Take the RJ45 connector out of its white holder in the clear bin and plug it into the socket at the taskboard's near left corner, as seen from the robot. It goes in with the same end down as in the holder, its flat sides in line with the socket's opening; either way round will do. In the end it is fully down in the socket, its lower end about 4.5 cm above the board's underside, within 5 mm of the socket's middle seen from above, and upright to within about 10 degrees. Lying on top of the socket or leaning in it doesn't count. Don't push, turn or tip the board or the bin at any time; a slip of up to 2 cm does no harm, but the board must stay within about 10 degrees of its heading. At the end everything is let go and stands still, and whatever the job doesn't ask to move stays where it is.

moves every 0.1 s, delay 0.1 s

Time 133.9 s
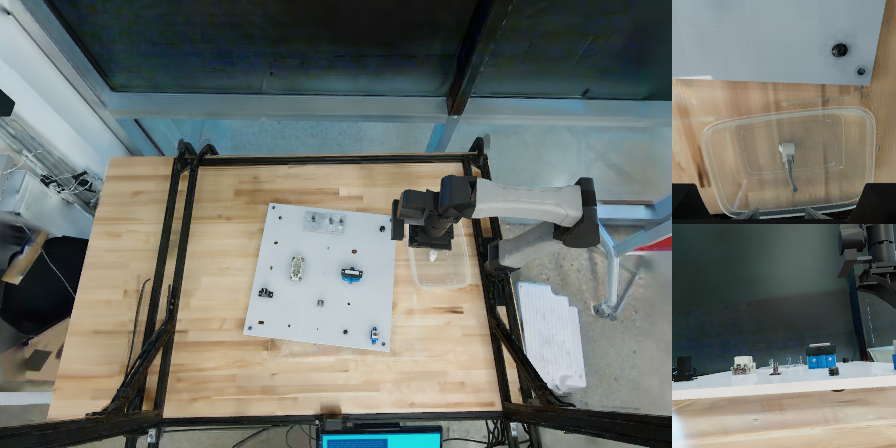C568 R566733330499600501508500600039

R514505500499500494500
R513505500499500494500
R513505500499500494500
R513505500499500494500
R512504499499499494500
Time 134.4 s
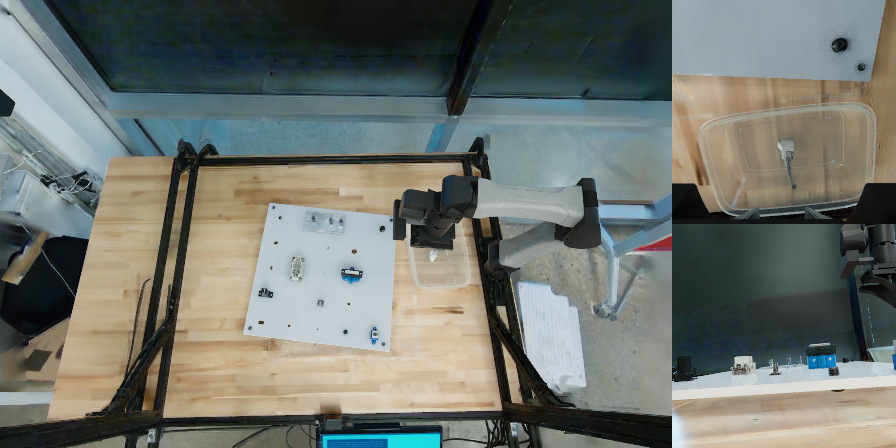C568 R567734331500600500508500600039

R509503499499499495500
R506501499499500497500
R504501499
R502501499
hold
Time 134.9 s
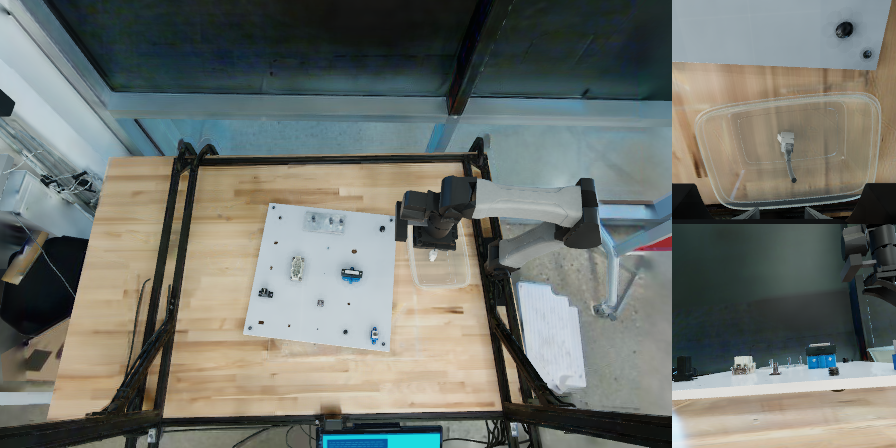C568 R569735331504600500508500600039

hold
hold
R498507502501502503500
R497515504501504506500
R494526506501506509494
R486530508502507513494
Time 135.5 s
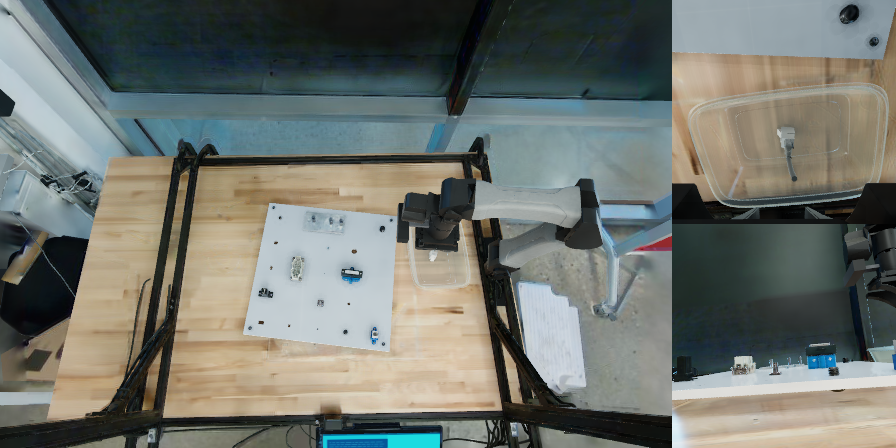C568 R572738331506600499510500600038

R480529508503507514500
R477526506502505513496
R476521505502504512495
R478517504502503511500
R480514503502502510506
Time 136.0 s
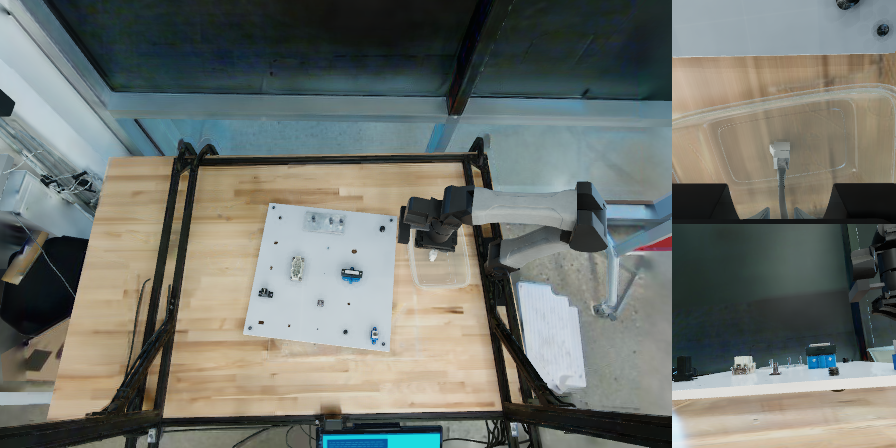C568 R573749332502600500514500599025

R482512502501502508500
R484508502501502508500
R485507502501502507500
R486508501501502506500
R486509501501502506500
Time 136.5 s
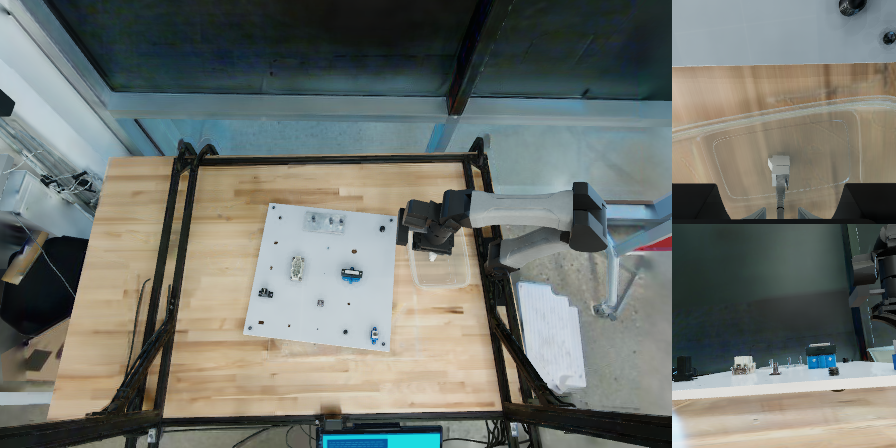C568 R571753333499600501514500599027

R487509501501502506500
R487507501501502505500
R487504501500502505500
R487502501501502505500
R487502501500502505500
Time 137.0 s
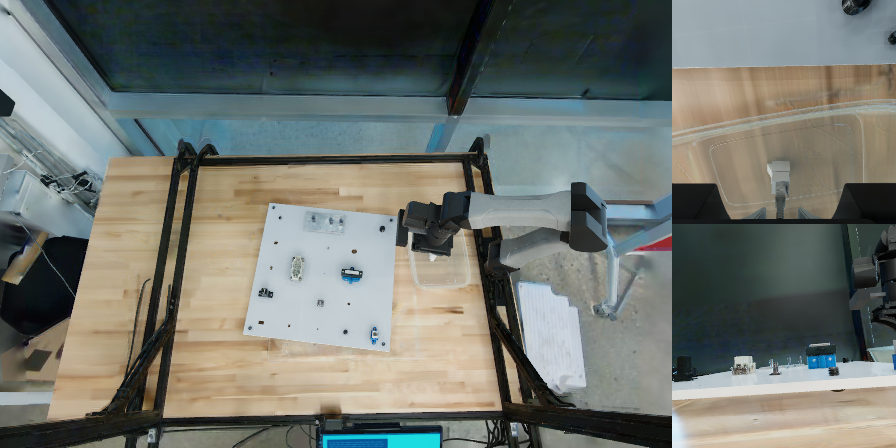C568 R571755333498600501514499599027

R488502501500502505500
R488502501500502504500
R490502500500502504500
R493501500
R496501499
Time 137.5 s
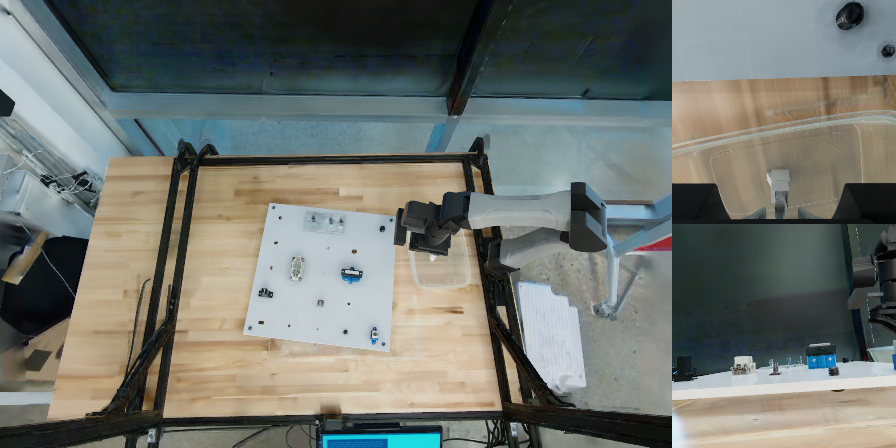C568 R569755333494600502515499599027

hold
hold
hold
hold
hold
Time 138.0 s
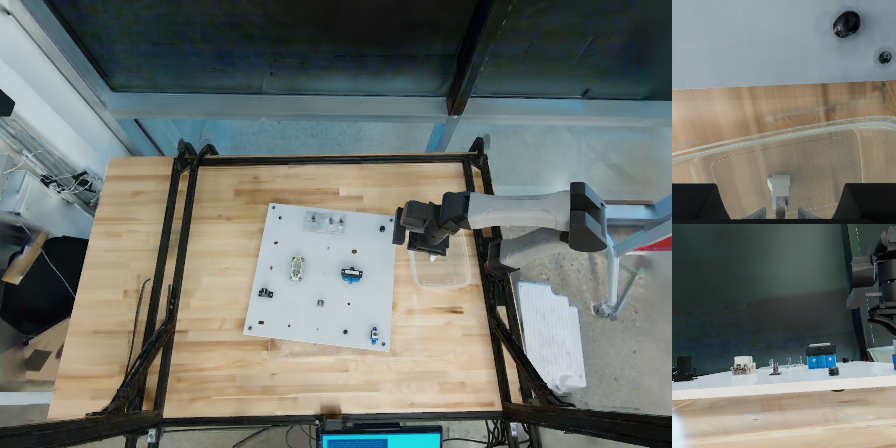C568 R568756333493600502516499599027

R501500499500500499473
R501500500500500499473
R501500500500500499485
R501499500500500499493
R501499500500500499493
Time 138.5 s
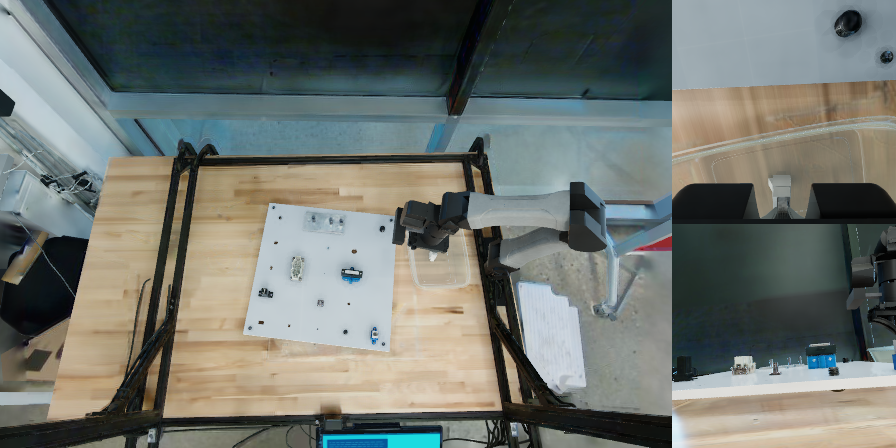C568 R568756333493600501517500599007

R501499500500500499493
R501499500500500500493
R502498500
R502497500501500501494
R502496500501500502494
R502495500501500503493
R502494500501500504493
R502492500502500505493
R503492500502500506494
R504491500502500506494
R505491500502500507494
R505494500502500505494
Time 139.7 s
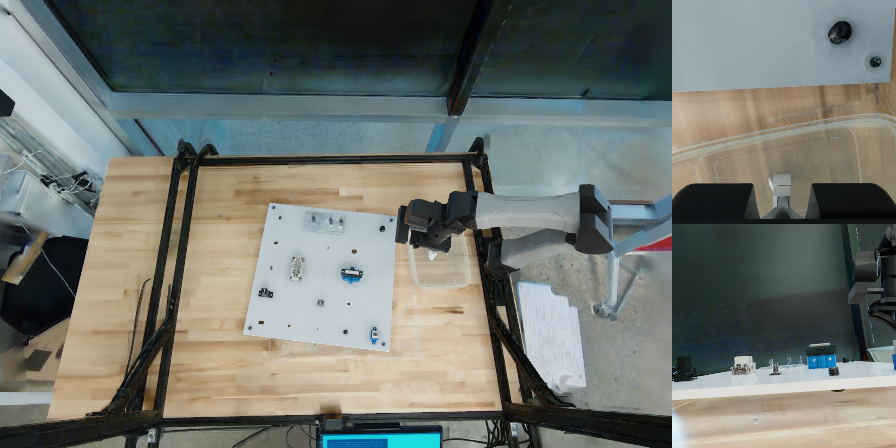C568 R567753333487599503517499599007

R505496499501500503493
R504499499
R504499500
R504499500
R504499500
R504499499
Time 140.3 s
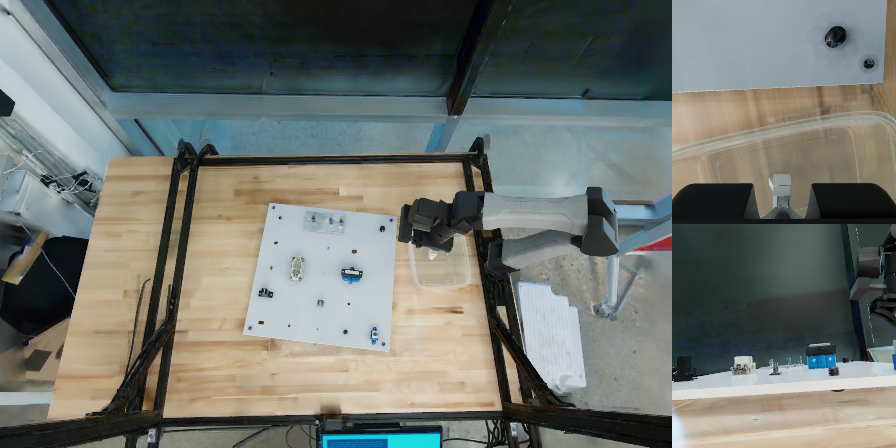C568 R568752333484599504517499599007

R503499500
R502499500
hold
hold
hold
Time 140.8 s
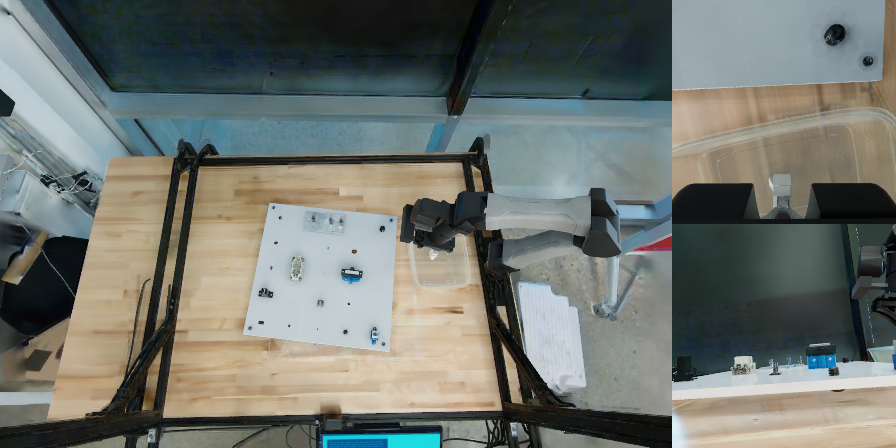C568 R568752333484599504517499599007

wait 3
R499503501500500498493
R499508501499500495494
R499509501499500495494
R498512501499500494493
R497512501499500495494
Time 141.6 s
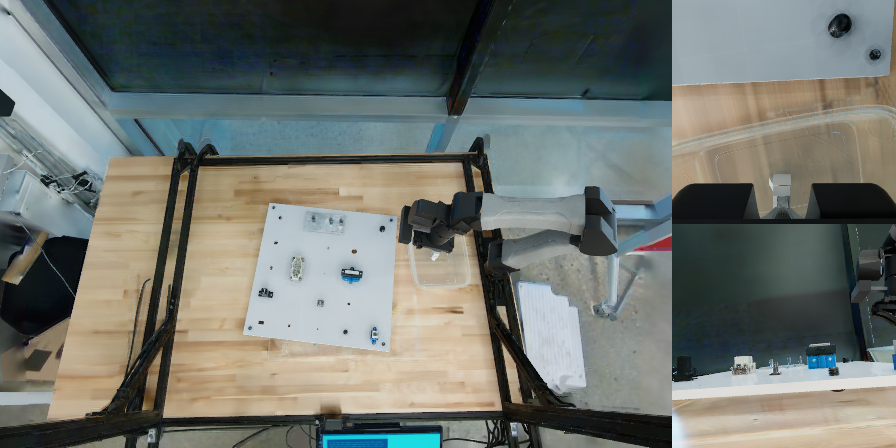C568 R569754333488599503517499599007

R496513501499499495494
R495513501499500496493
R493511501
R493509501
R493508501
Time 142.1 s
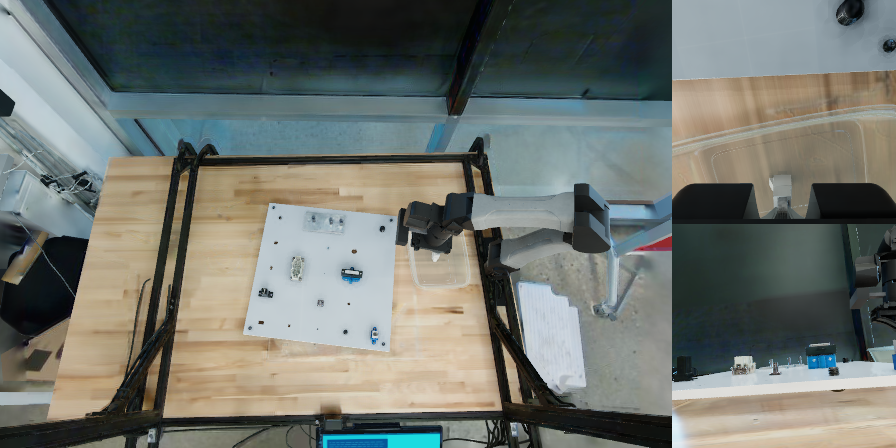C568 R570756332493600501517500599007

R494506501
R494506501
R494505501
R494504501
R494503501
R500500500
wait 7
R500499500500500501493
R500499499
R501498499501499502493
R501497499501499503493
R501496499501499504493
R502495499501499505493
R502495499501499505493
R502495499501499505493
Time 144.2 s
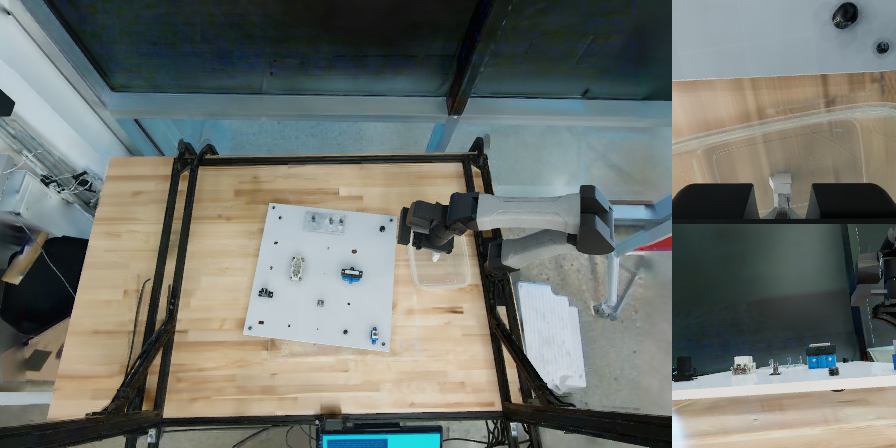C568 R570754332490599502517500599007

R501495499501499506493
R502494499502499507493
R501496499501499505493
R500497499501499503493
hold
